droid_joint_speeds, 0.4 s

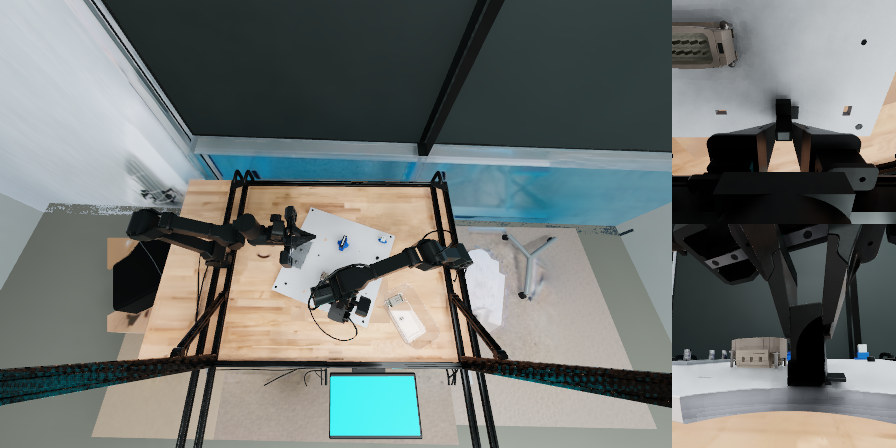R joints 19 135 118 -68 -8 -50, 448 178 64, 6 16 -99, -94 35 0, 16. Camera 467 311 1029, 0 -42 -91, -100 -2 0

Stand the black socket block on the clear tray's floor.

[0.00, -0.01, 0.10, -0.11, 0.00, 0.00, 1.00]
